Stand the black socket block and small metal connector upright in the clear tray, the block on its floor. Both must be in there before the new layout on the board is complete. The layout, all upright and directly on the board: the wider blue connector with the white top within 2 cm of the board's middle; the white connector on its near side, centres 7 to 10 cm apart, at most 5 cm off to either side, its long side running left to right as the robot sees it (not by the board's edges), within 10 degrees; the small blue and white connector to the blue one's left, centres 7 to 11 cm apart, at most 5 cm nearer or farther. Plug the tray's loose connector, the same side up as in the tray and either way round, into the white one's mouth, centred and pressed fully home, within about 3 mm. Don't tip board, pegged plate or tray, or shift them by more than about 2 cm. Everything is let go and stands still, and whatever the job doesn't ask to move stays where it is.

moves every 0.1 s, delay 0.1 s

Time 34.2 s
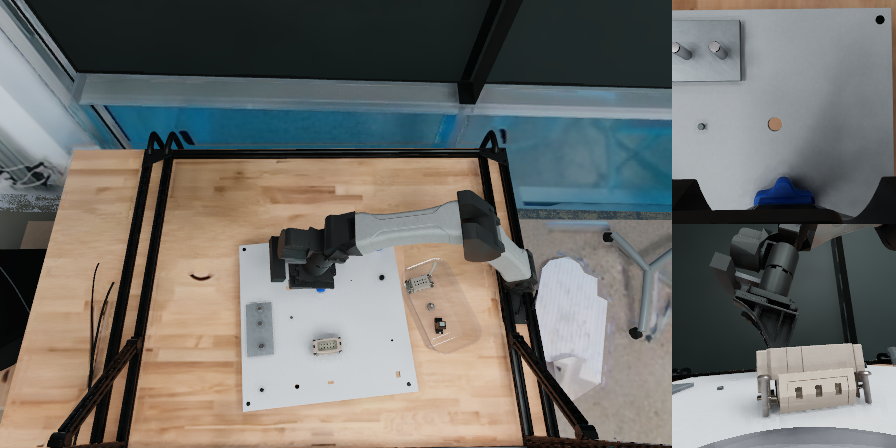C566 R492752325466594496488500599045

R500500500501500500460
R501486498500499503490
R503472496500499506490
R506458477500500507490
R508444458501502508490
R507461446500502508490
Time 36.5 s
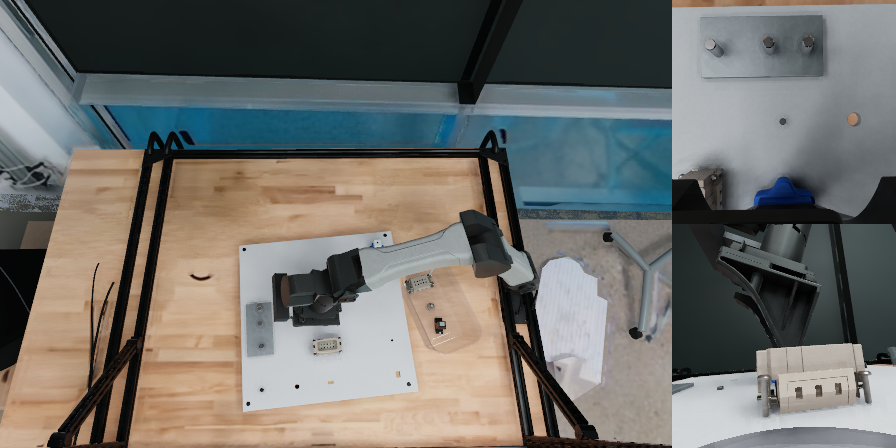C566 R496752306467594496488500599045

hold
hold
R499499500500499501528
R499497500500499501528
R501488500499499503527
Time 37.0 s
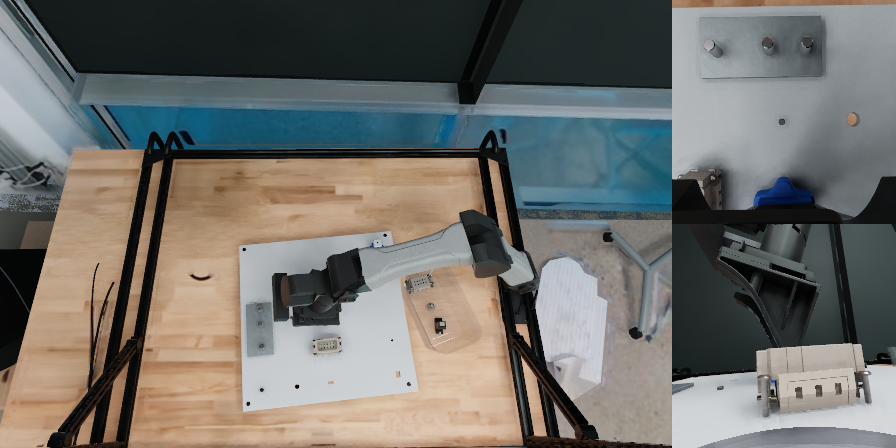C566 R496752306467594496488500599054

R503478500499499505509
R503453497498500509500
R503429493498501513500
R509430476498500513500
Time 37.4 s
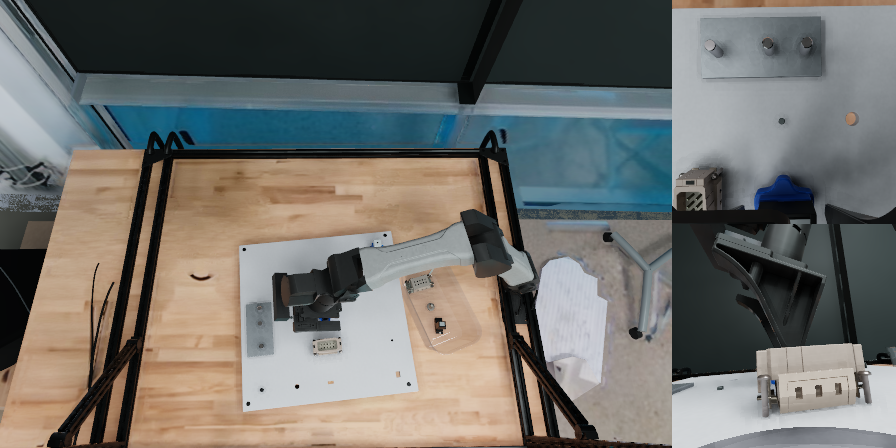C566 R496750306466594496488500599070

R514441458497500511500
R518471448497500507489
R519499445496500503489
R517510462497501499490
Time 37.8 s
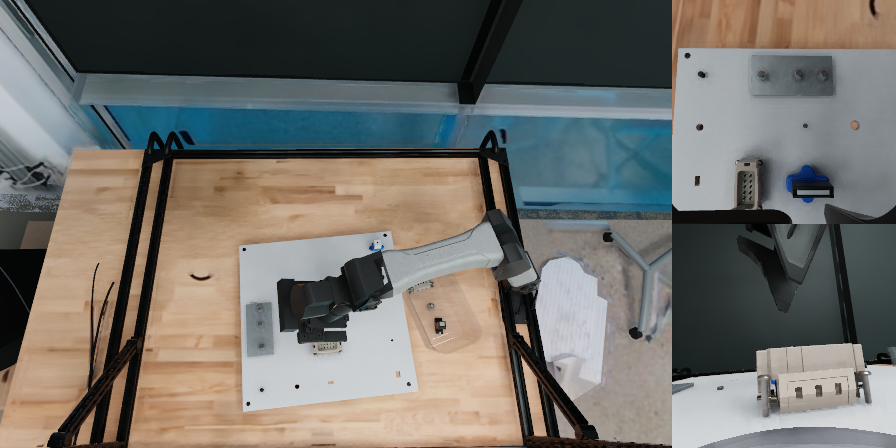C566 R497736295457590494486499599062

R515512477498502497500
R507504489498503499500
R504503494498503500500
R504503496
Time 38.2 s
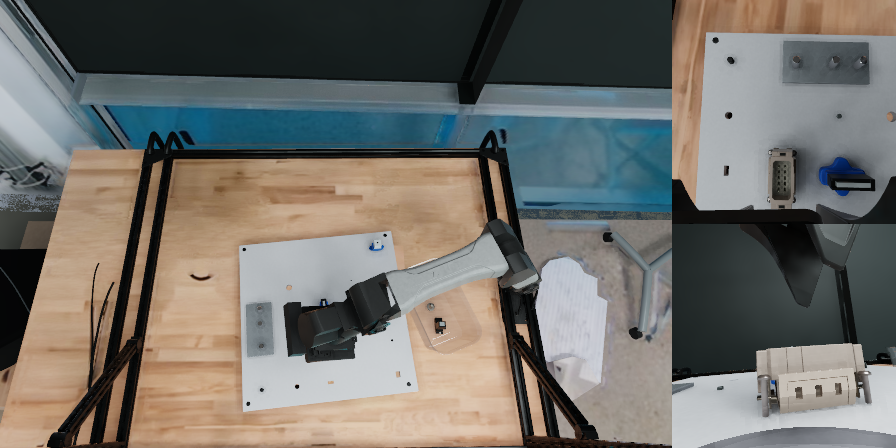C566 R501739288459591493484500599054

R504503496
R504503496
R504503496
R502501497
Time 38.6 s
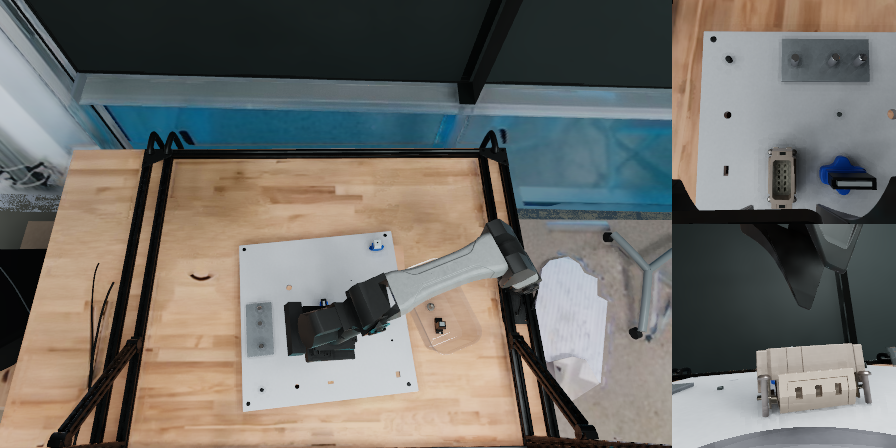C566 R502740288460591493486501599054

R500497497
R499494496
R499494497
R500494498
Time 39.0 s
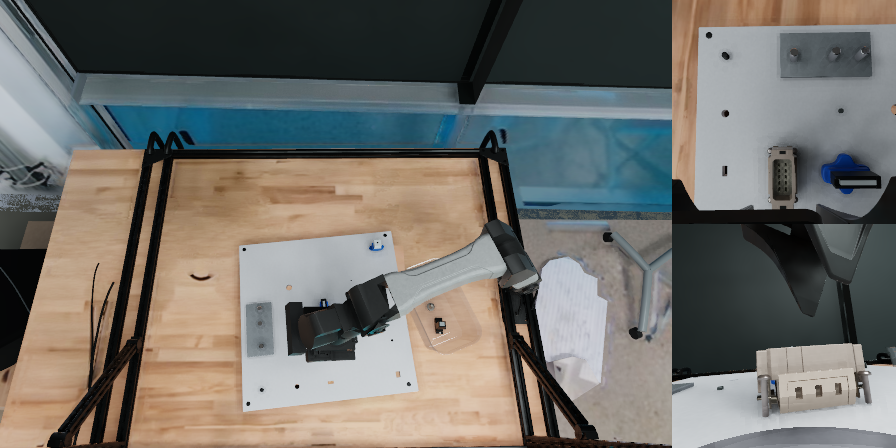C566 R502741288460591494487501599054

R500494499
R500494500
R500494500
R500495500
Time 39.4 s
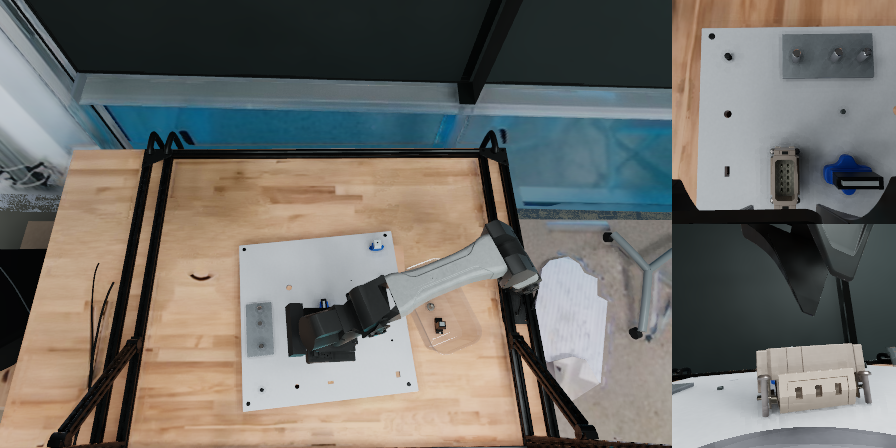C566 R502741287459591493487502599054

R501497500
hold
hold
hold
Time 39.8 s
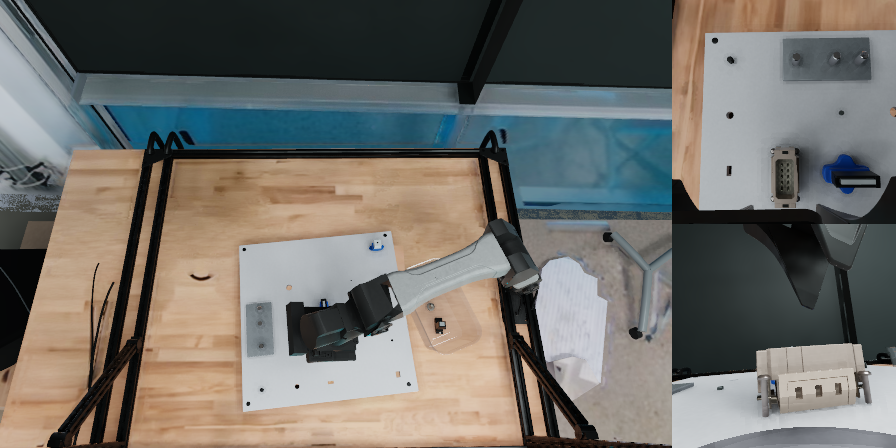C566 R502739287458591493487502599054

hold
R495509501501501498506
R489517502502502497506
R484527500502502496506
R480537499503502495506
R487543500503501492506
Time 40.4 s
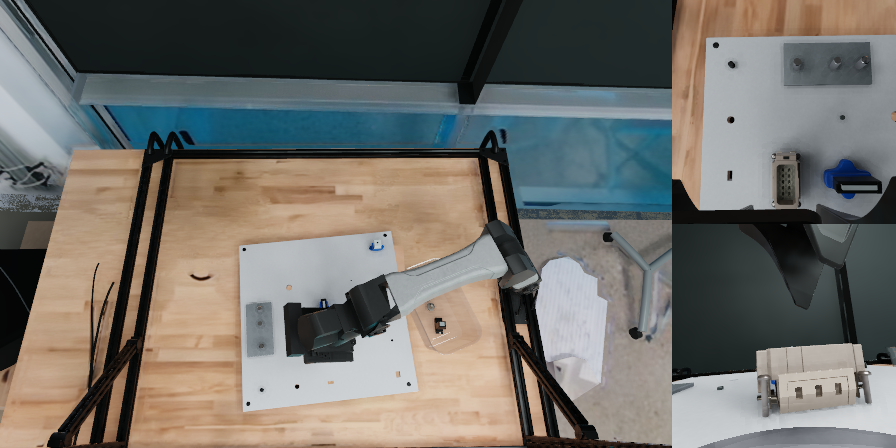C566 R500740286458591493487502599055

R494543500503501491506
R496530501502500494505
R495518500501500497505
R494513501501501498505
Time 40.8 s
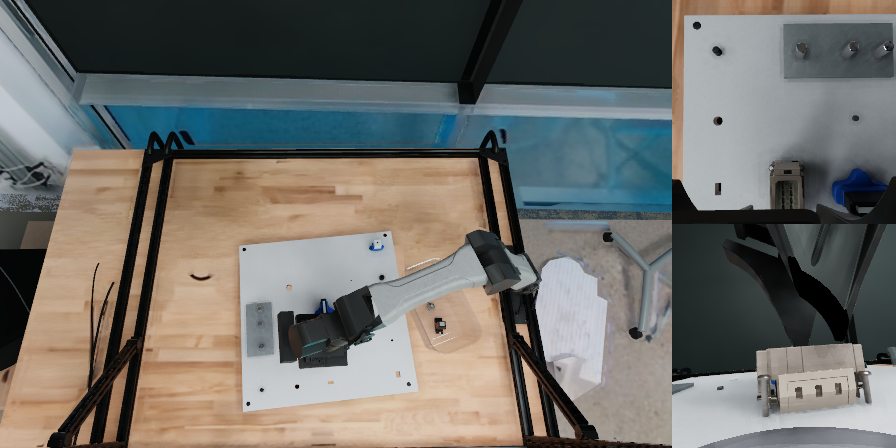C566 R499749286464593495487500599055

R494513501501501498505
R494513501501501498505
R494513502501501498505
R496512501501501498505
R498510501501500498505
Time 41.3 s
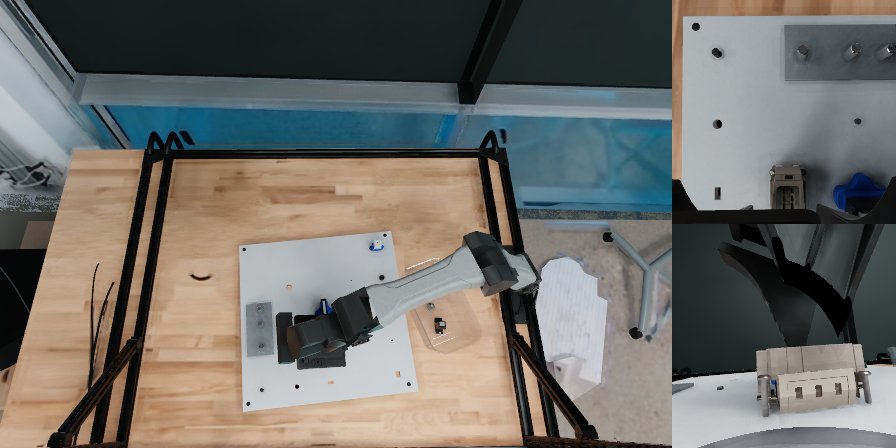C566 R498750286464593495487500599055

R498505501500500499505
R498500501500500500505
R499498501500500500505
R500498501500500500505
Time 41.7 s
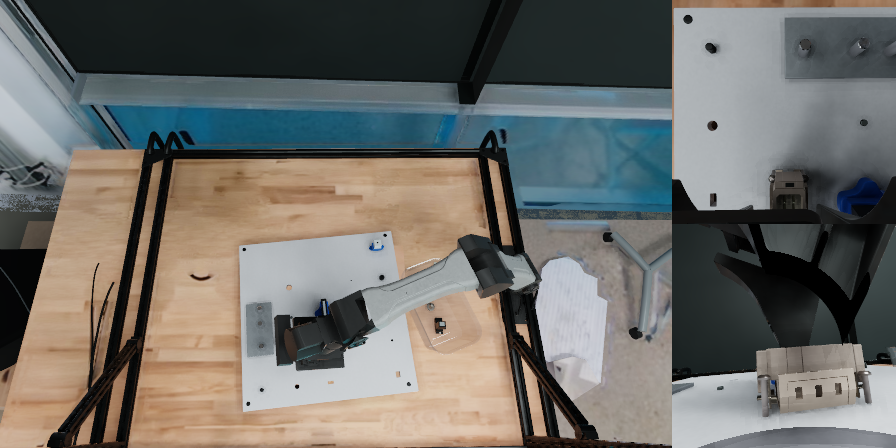C566 R498752285465594496487500599055

R501500501500500500505
R502501502500500499505
R502501502500500499505
R502501502500500499505
R502501501500500499505
R502501501500500499505
R502501501500500499505
R502501501500500499505
R502501500500500499460
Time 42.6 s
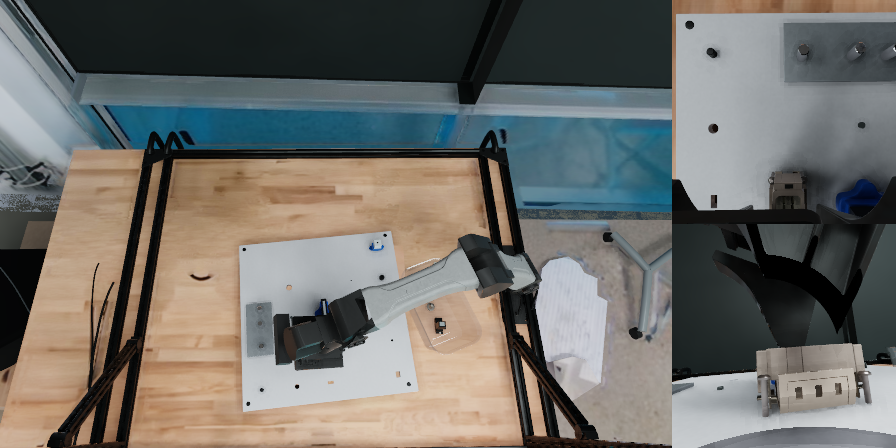C566 R497752286465594496488500599055

R502501500500500499460
R502501500500500499460
R502501500500500499474
R502501500500500499476
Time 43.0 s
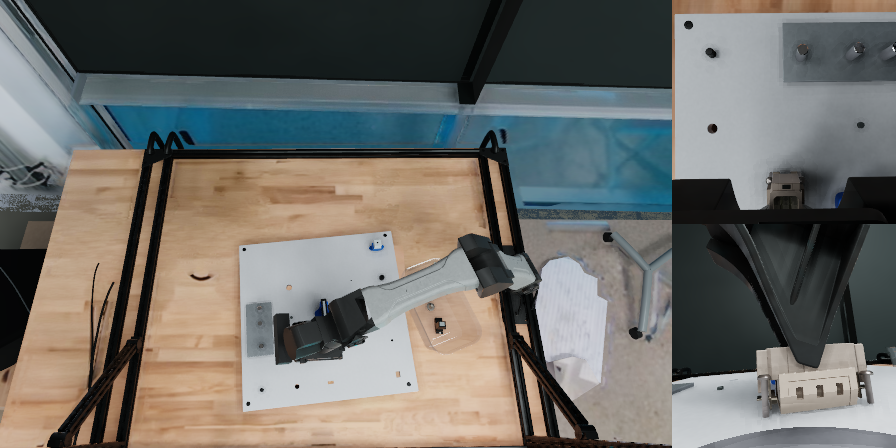C566 R497752286465594496488500599025

R502501500500500499476
R502501500500500499476
R503487500499500502490
R505474501498500505490
R505447501496495509490
R505421502494490512490
R512424509495474510490
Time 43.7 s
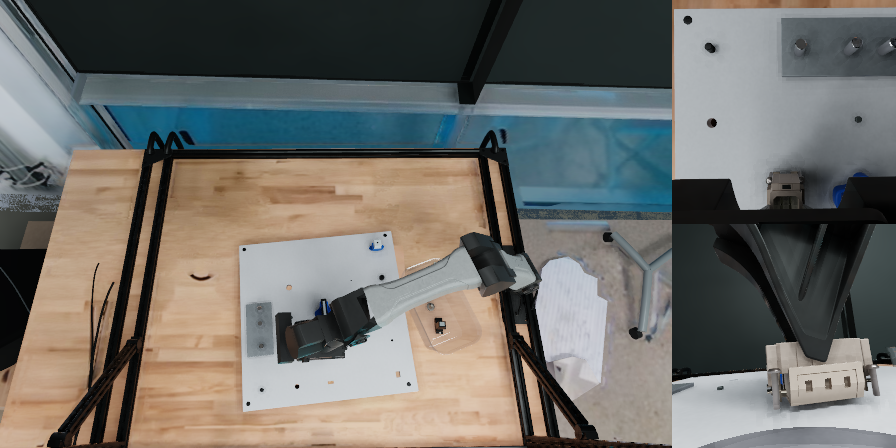C566 R499749286465594496487500599025

R520437517498459507490
R526461522501447504490
R530483522503440502490
R531499519504436501490
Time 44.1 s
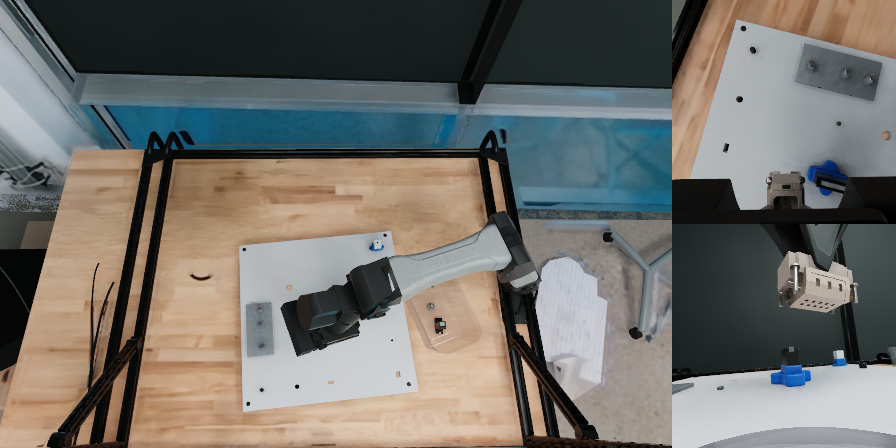C566 R503734293464592482456500590025

R529502516503434502490
R526500515501434506490
R524498515499434509490
R514504513498439513490
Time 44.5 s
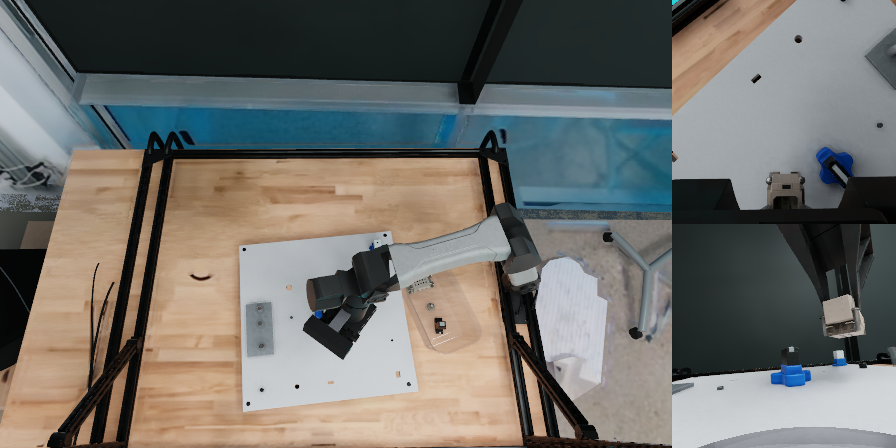C566 R511740299483595472418502557025

R503511510498445516490
R496518503497461511490
R490521497497475506490
R487512494498486504490
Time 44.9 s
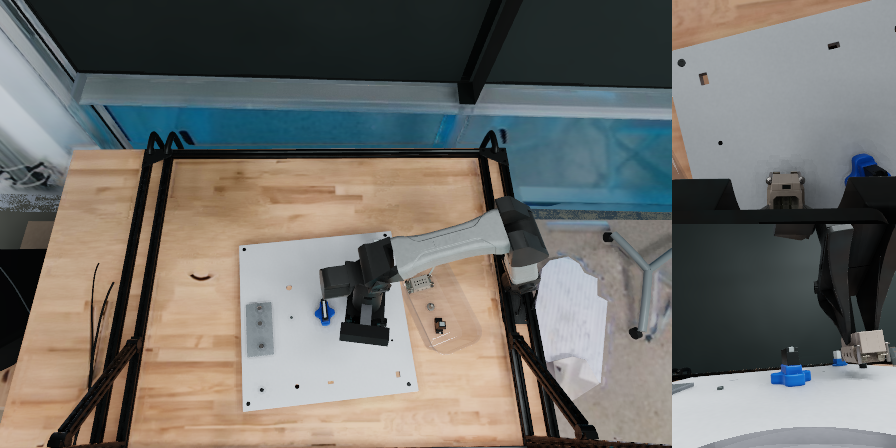C566 R519748305498594466400501508025

R491511495500492501490
R491504495499495502490
R491498495499496504490
R491498495499496504490
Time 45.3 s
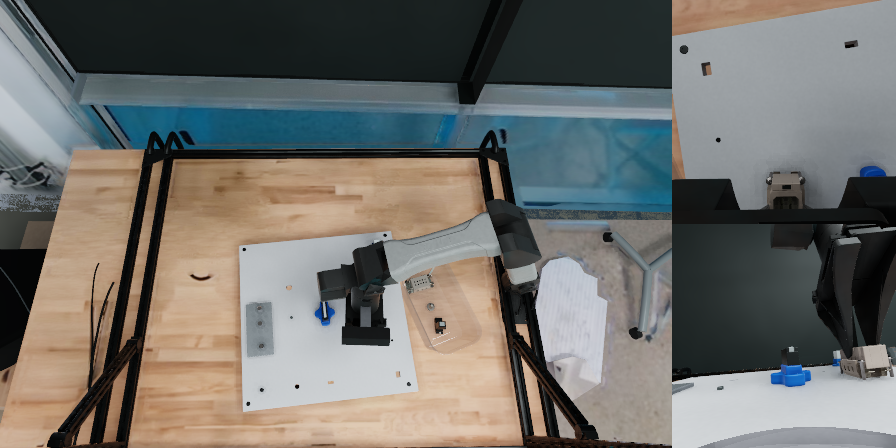C566 R518751305502594467400503502025

R491498495499496504490
R491498495499497504490
R491498495499497504490
R492498496499497504490
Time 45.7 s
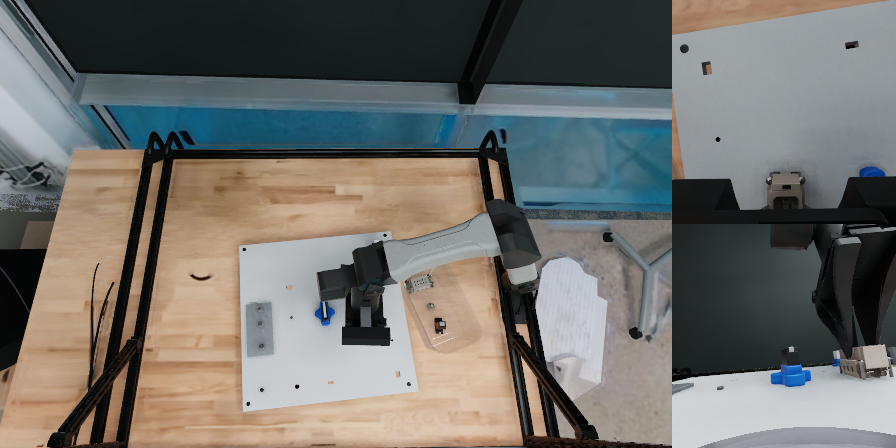C566 R518751305502594467400503501025

R492498497499498503490
R493498497499499503490
R494498498
R497498498
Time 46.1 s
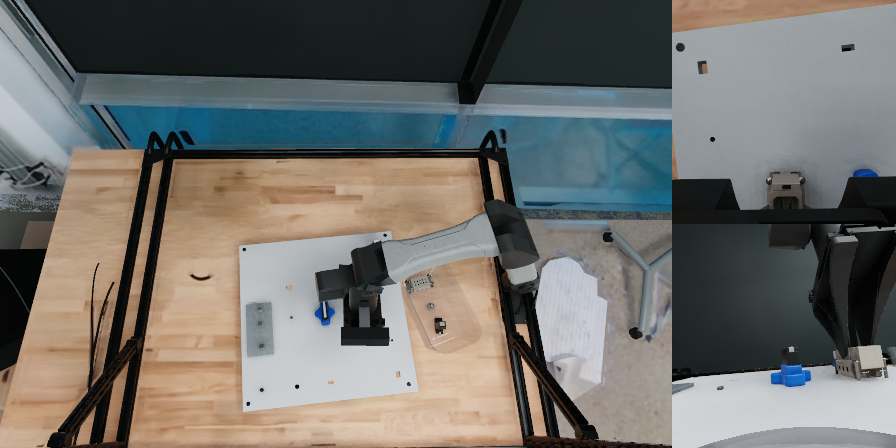C566 R516751305501594466400501499025

R499498498
R500498499
R501498499
R501498499
R501498499
R501498499
R501498499
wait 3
R501497500500500500528
R501496500500500500528
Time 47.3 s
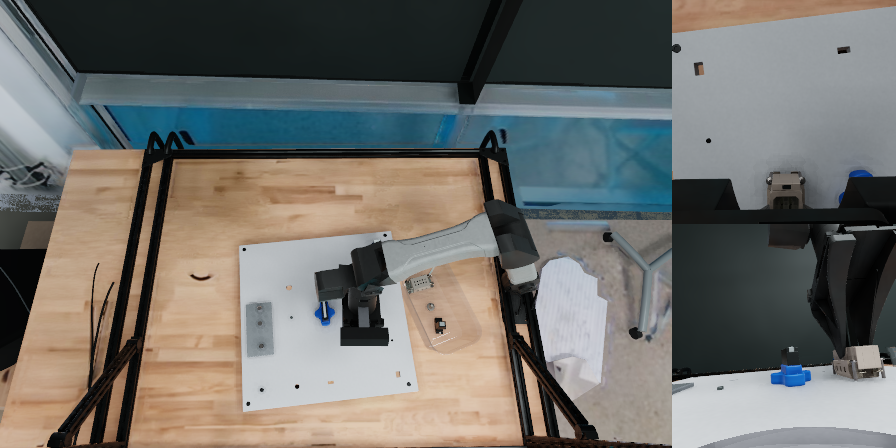C566 R516751305500594466400500499025

R502484500499500504527
R504472501498500508508
R511458518499511508500
R519449535499523507500
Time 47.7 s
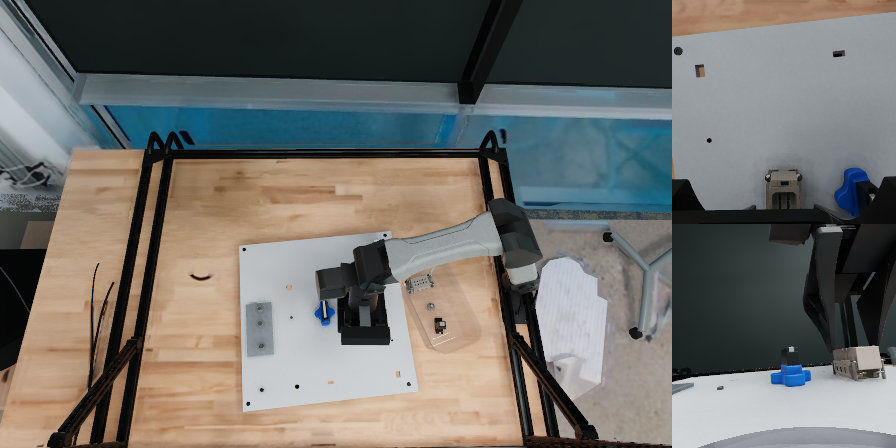C566 R515750305499594465400498499050

R519464549498539506500
R517484561496551504500
R517504560495558501495
R515512557495561500495
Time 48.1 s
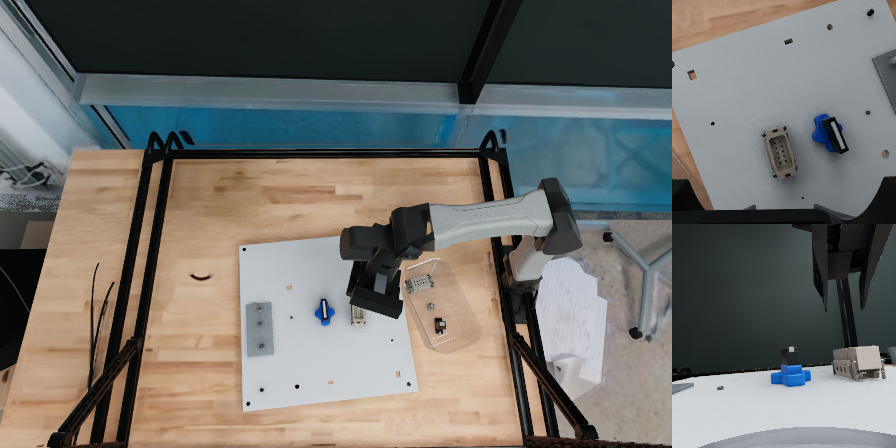C566 R520734317475590465406486533050

R513511555495562502495
R513507557495563504500
R514505559497560505500
R515506561497557505500
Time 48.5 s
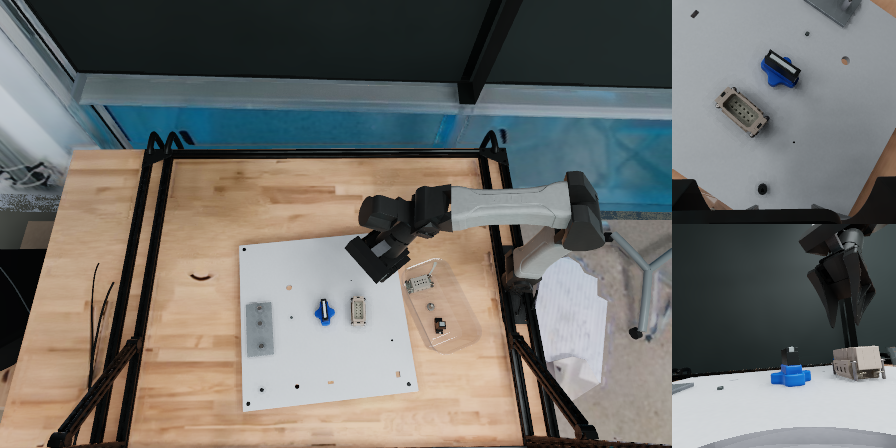C566 R525737330460589476434490574046

R515508548498542501500
R515510535498529498500
R511509519499517497500
R510509511500510497500
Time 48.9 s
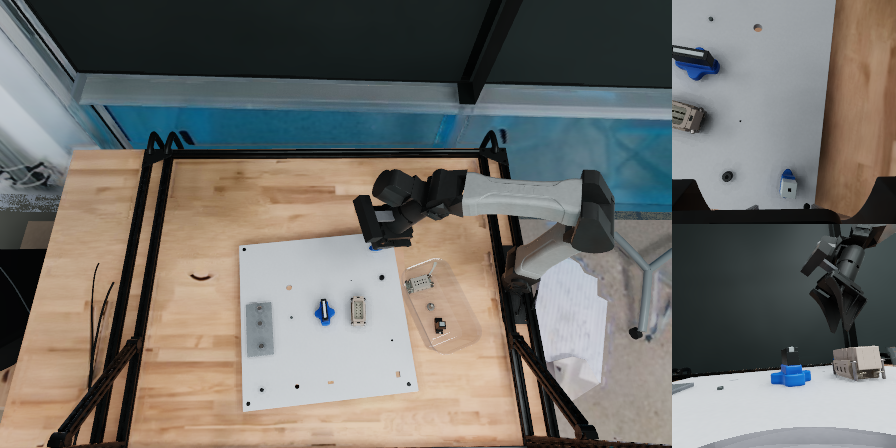C566 R529737345450587493473493596046

R509509508501507497500
R509509508502506497500
R509509508502506497500
R509509509502506497500
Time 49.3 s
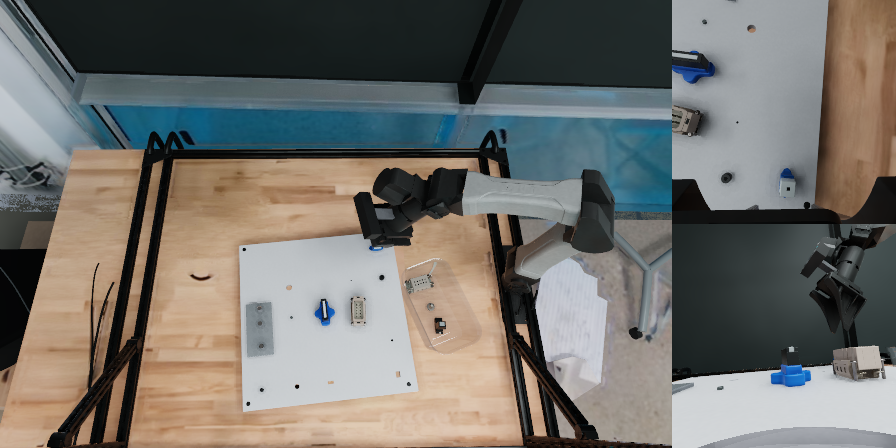C566 R529738346450587494476494597046

R508507508502505498500
R505502506502503499500
R502499503
R500497501
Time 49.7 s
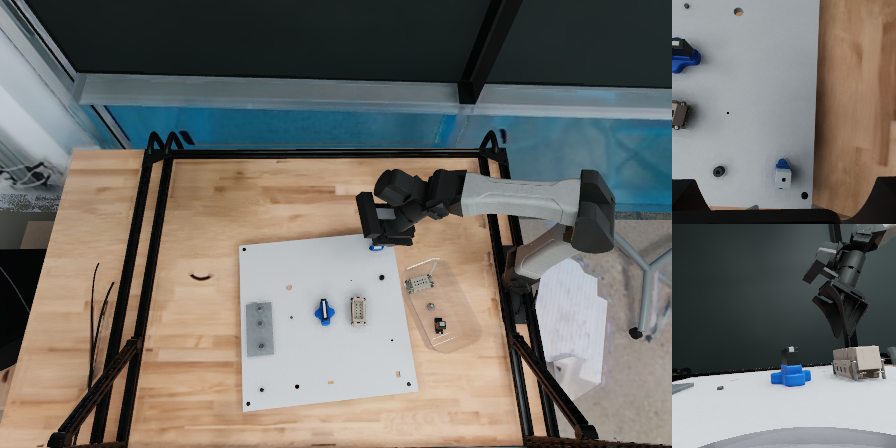C566 R531740348453588497480493598046

R499498500
hold
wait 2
R489506500499505499500
R478512501498510498500
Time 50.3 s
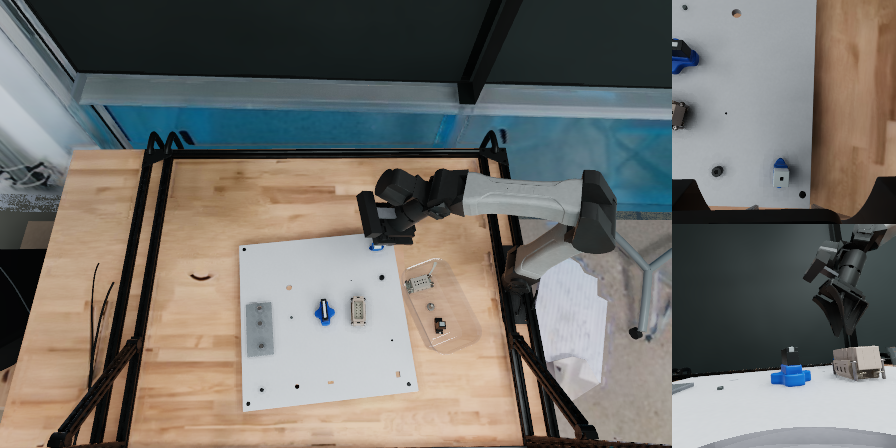C566 R531740348452588498481492598046

R474523500497510494500
R474532499497508491500
R487532495496504490500
R499529492496500489500
